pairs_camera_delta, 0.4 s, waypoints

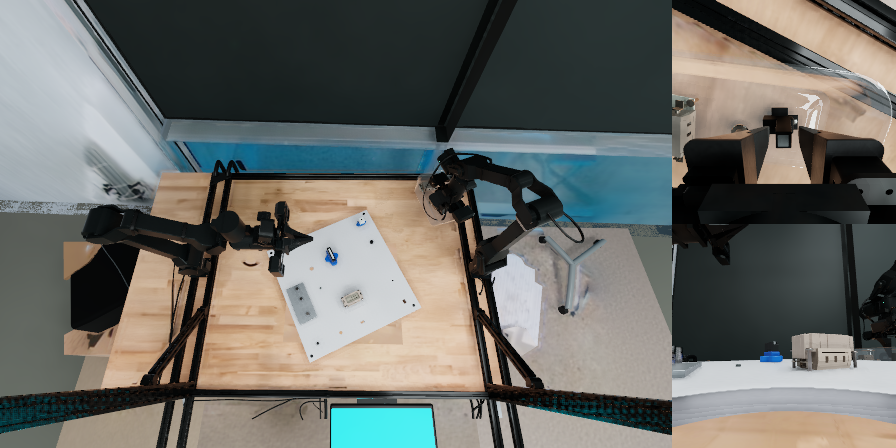R 390 -61 1129, 1 43 90, 42 82 -39, 26. Camera 1040, 0 -42 -91

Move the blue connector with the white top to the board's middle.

position x=-12 y=-15 z=-43 rotation rx=+0.0 ry=-0.5 rz=-0.1 grip=+1
